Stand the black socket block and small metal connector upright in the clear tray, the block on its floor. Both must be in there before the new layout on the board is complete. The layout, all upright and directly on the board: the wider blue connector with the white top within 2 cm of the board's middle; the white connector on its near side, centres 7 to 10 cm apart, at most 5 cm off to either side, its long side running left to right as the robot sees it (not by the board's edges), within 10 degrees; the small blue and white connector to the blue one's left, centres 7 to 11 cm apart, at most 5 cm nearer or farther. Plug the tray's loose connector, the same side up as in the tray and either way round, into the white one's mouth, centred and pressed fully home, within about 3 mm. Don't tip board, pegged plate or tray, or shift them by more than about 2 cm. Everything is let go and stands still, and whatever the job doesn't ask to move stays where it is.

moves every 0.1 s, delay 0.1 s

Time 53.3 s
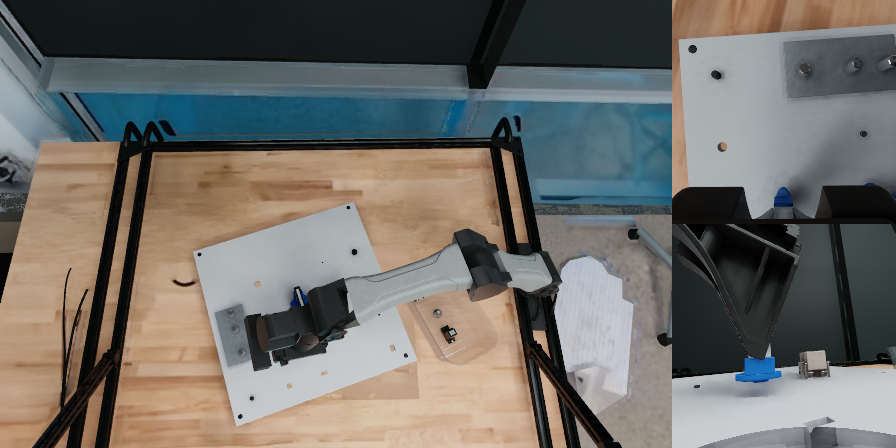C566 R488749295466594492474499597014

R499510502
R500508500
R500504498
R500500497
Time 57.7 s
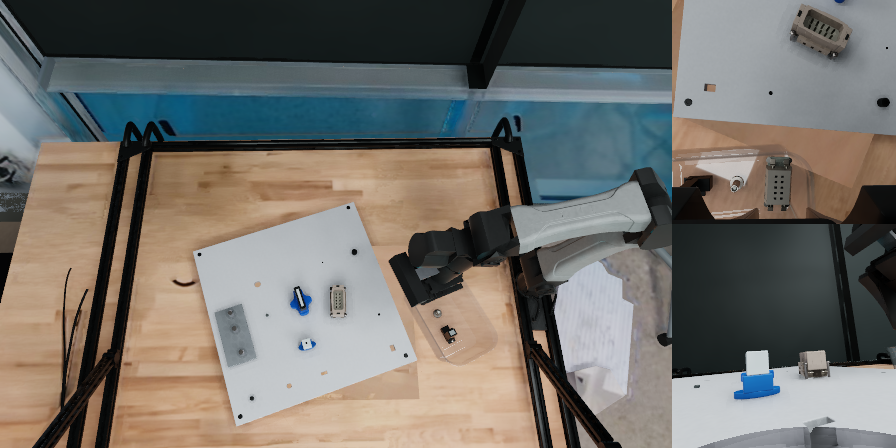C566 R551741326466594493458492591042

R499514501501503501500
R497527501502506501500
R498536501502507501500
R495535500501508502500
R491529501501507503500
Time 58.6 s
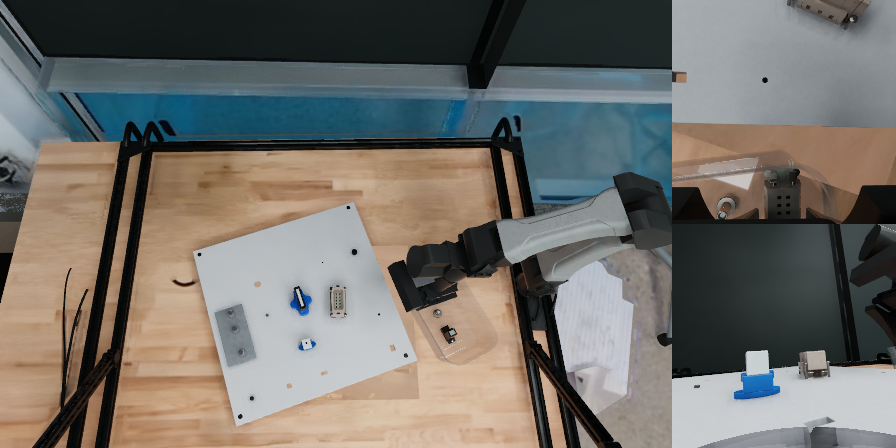C566 R552756326465594494464492593042

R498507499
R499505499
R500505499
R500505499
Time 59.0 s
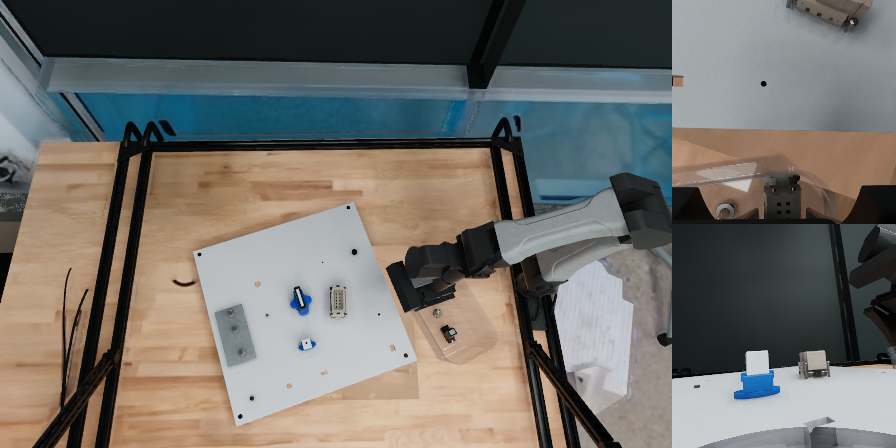C566 R551757326465593494464492593042

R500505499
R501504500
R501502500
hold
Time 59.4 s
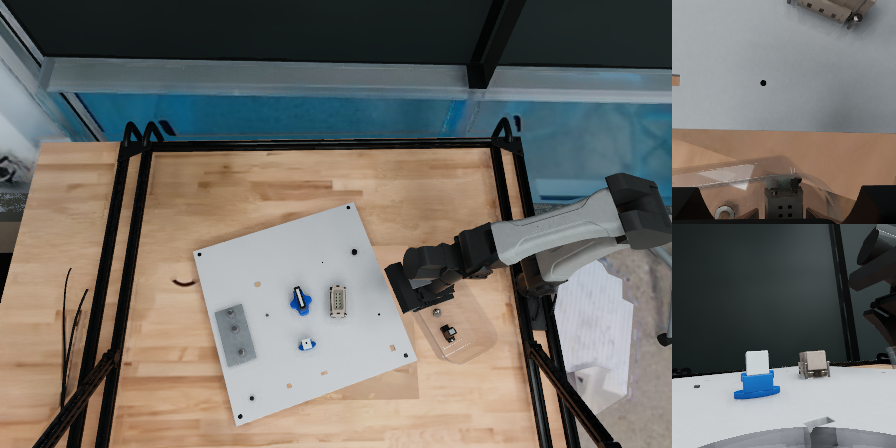C566 R551758326466594494464492593042

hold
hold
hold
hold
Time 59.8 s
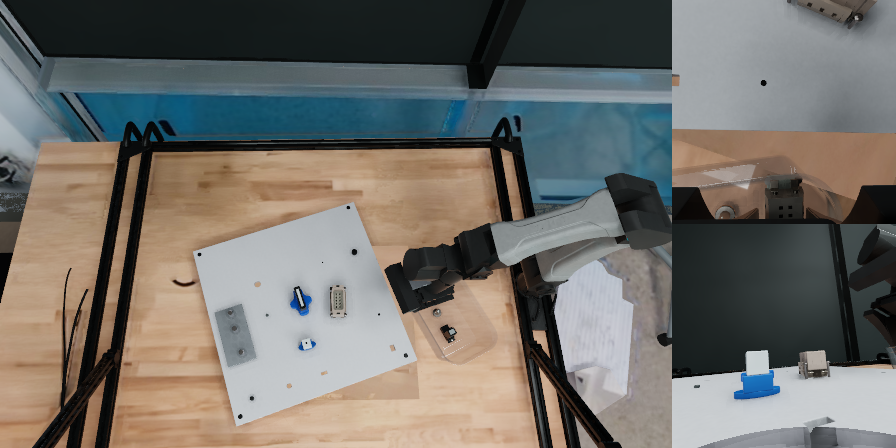C566 R551758326466594495464492593042

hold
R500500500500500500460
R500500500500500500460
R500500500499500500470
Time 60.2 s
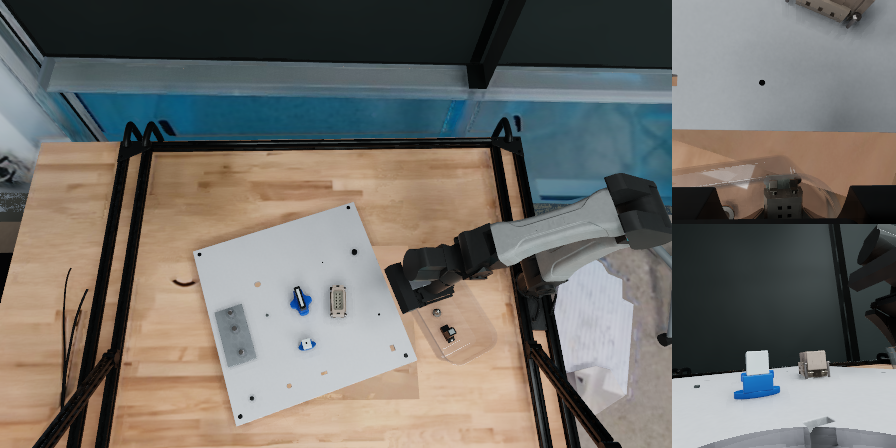C566 R551758326466594496464491593031

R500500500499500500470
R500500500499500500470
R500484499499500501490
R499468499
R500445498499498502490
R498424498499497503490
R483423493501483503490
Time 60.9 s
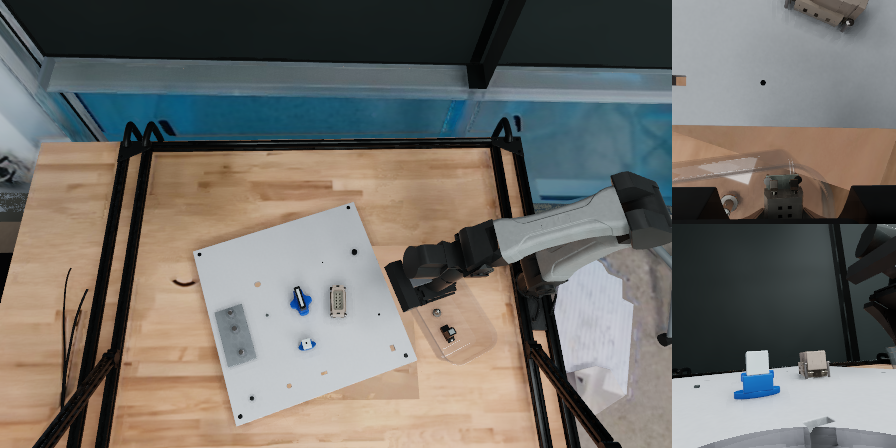C566 R551751326467594496464492593031

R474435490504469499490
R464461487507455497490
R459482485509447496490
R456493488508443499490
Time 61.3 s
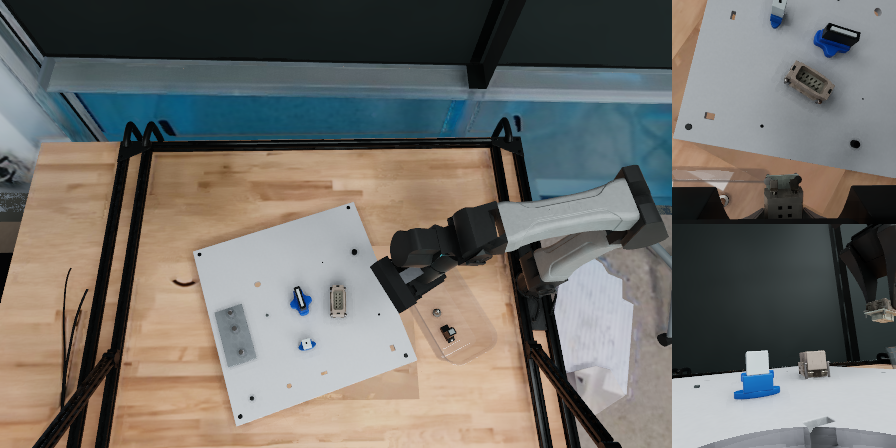C566 R537732324464593492443485581031

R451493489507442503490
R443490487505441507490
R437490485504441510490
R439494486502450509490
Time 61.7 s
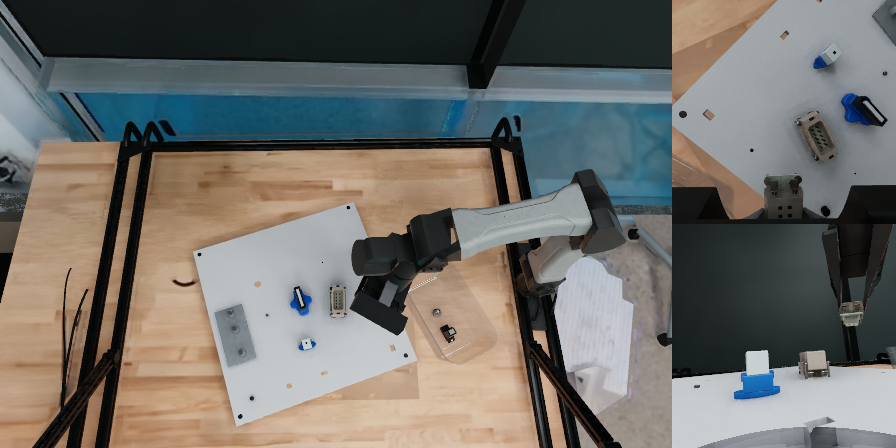C566 R521734321472594482410480539031

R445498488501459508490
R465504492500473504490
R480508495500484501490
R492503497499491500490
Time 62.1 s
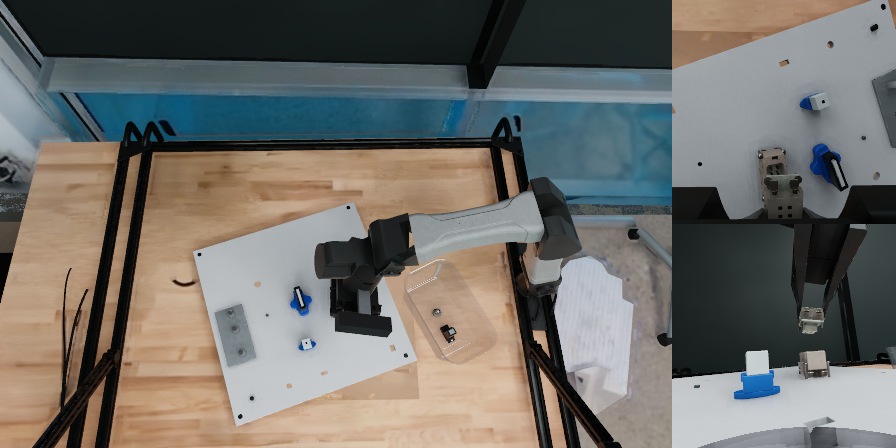C566 R506737318475594475403476504031

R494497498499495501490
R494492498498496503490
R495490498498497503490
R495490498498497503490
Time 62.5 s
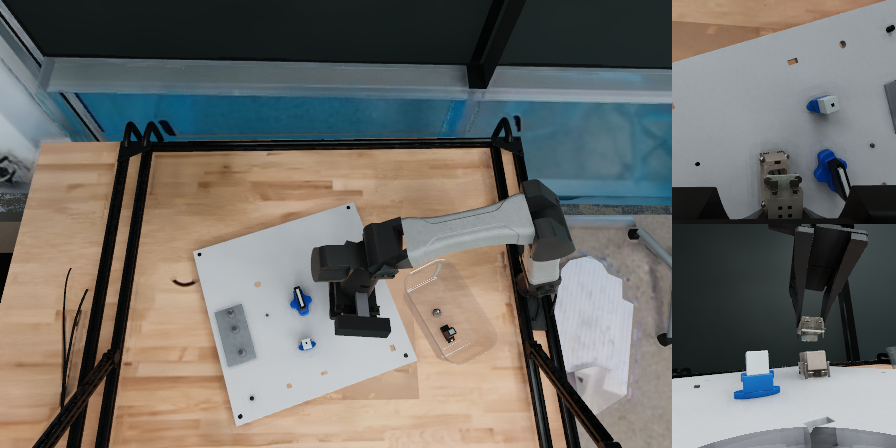C566 R505740318478594475403477501031

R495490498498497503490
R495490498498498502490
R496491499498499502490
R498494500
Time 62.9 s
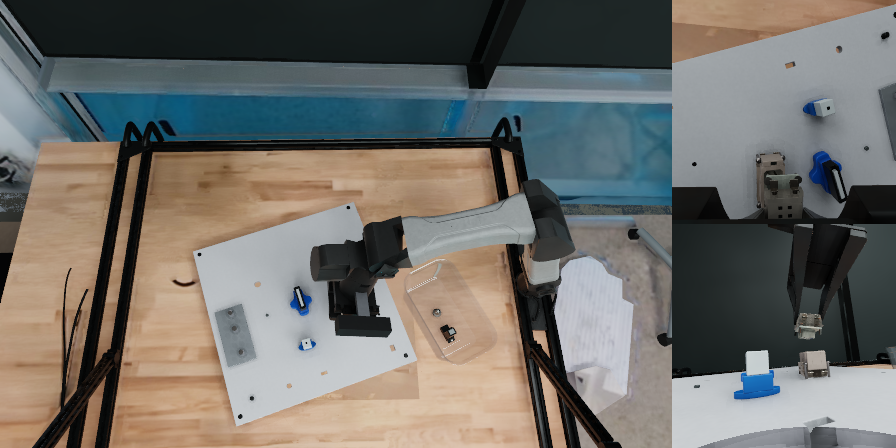C566 R504738317476594474403475499031

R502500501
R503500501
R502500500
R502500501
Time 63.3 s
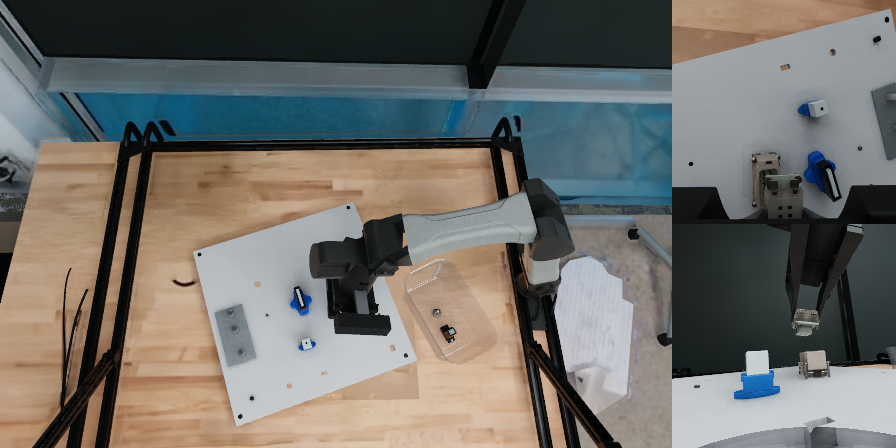C566 R504737317476593473403475499030

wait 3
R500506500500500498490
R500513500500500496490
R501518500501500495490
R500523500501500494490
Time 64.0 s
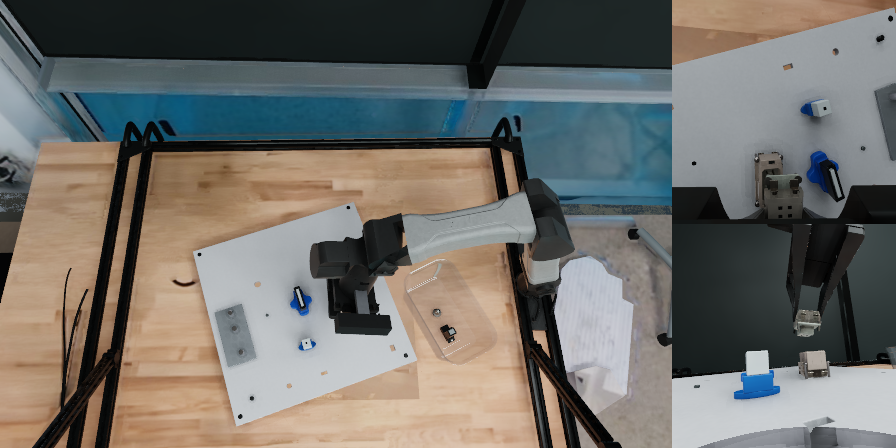C566 R504738317477594473403476499030

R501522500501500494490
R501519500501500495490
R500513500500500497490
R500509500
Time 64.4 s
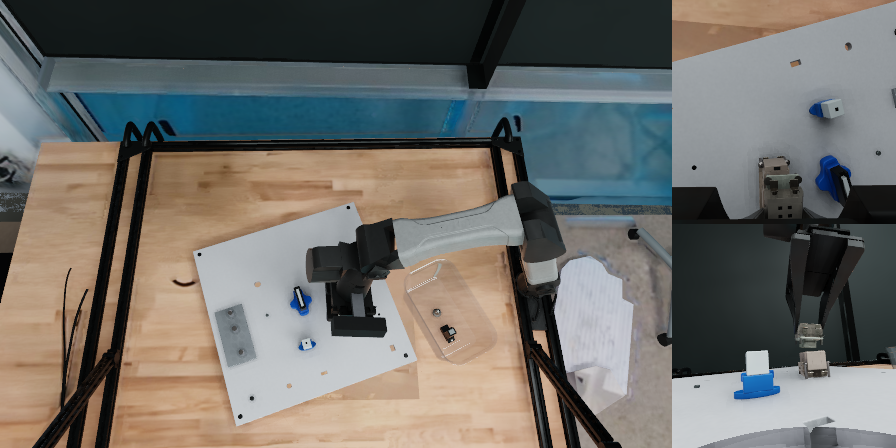C566 R504742317481595473402480499030

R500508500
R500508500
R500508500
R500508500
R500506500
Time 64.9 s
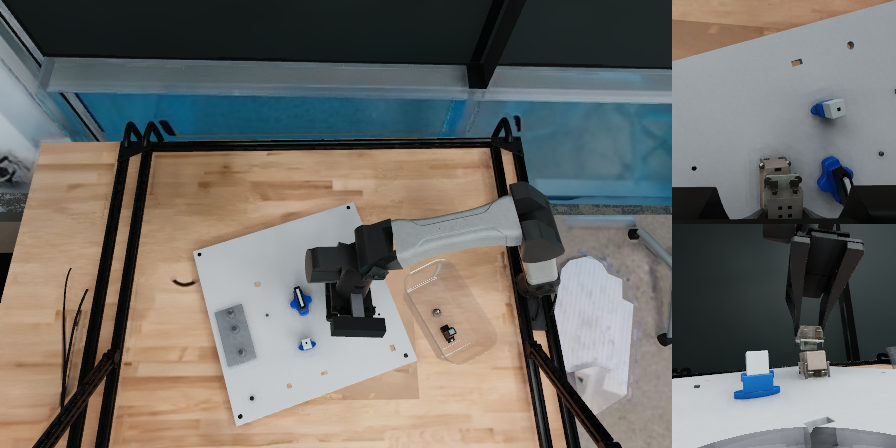C566 R505743317482595473402481499030

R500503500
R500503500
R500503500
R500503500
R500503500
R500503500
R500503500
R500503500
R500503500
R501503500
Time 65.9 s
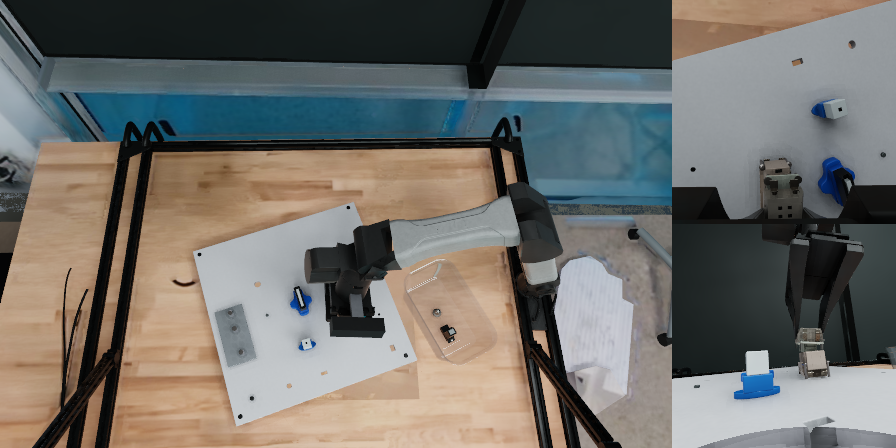C566 R504744317482595473402481499030

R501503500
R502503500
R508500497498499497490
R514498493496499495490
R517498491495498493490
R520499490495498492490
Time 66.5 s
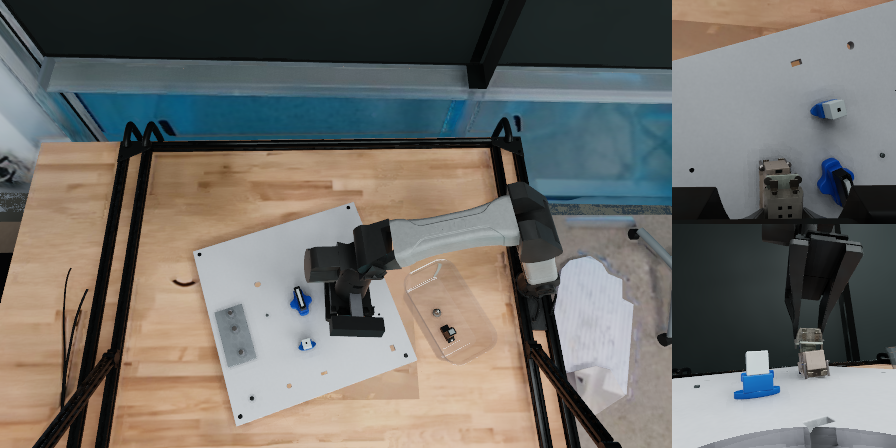C566 R504744317482594472402481499030

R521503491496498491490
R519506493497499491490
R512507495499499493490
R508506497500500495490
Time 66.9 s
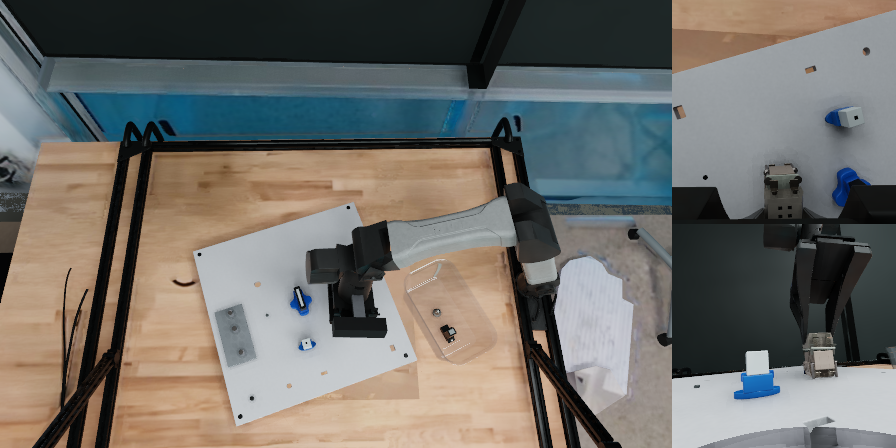C566 R507746316487594469401486499030

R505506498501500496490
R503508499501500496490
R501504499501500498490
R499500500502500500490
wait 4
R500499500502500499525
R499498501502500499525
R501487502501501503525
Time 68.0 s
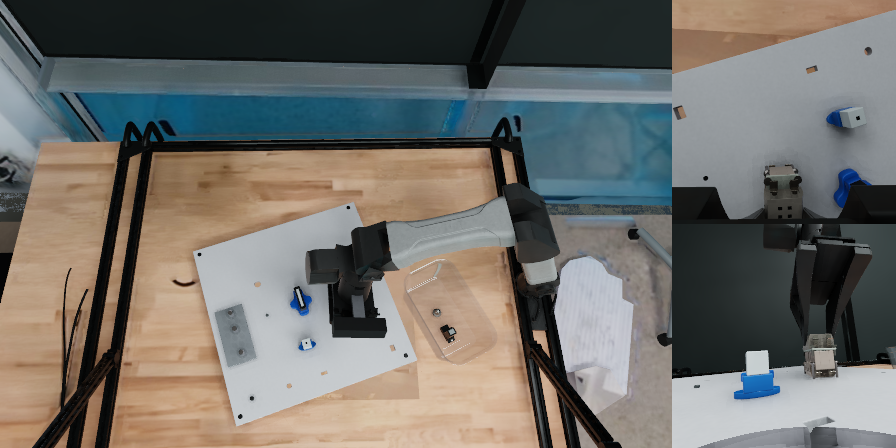C566 R507747316489594469401488499040

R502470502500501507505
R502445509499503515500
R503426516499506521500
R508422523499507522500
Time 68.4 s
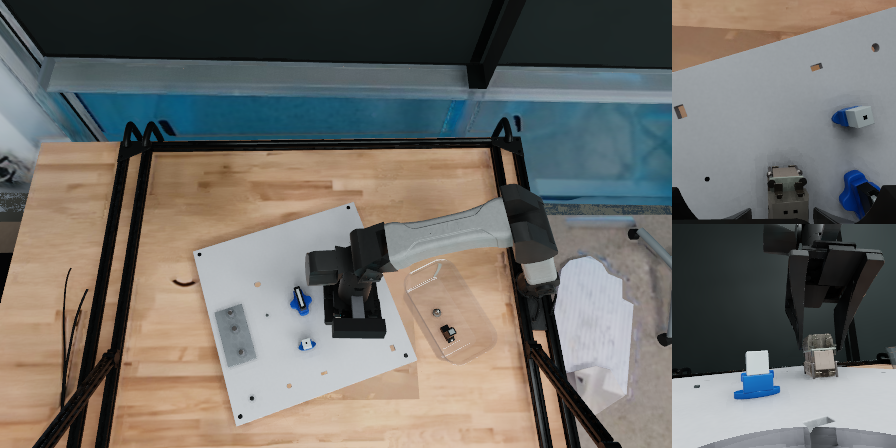C566 R508746316488594469401487499054

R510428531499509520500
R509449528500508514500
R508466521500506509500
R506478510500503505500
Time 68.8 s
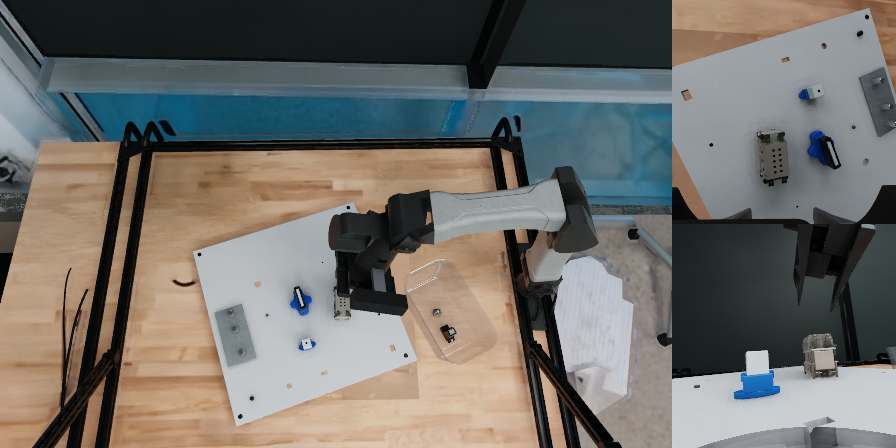C566 R510729324470591470405471506054

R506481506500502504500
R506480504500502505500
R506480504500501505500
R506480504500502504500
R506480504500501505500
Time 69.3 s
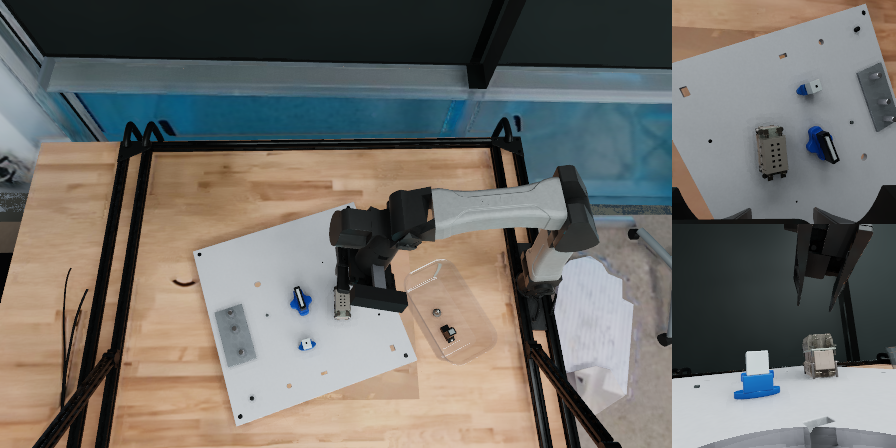C566 R510729325470591470405470507054

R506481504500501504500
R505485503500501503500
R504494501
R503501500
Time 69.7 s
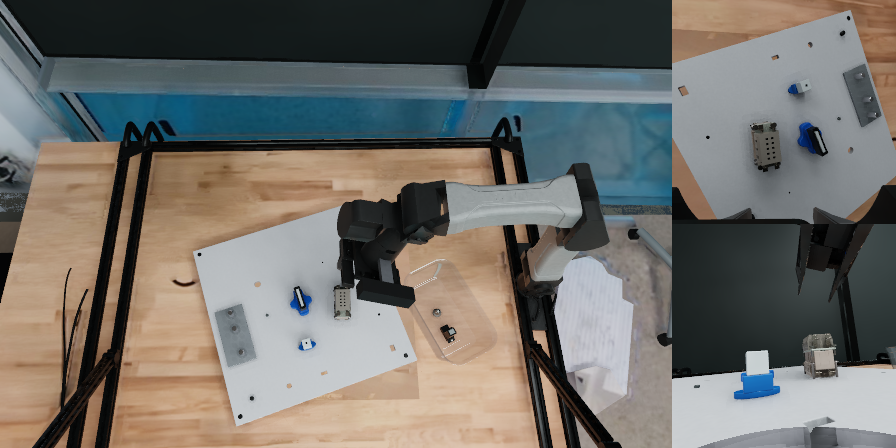C566 R510723326465589470406465508054

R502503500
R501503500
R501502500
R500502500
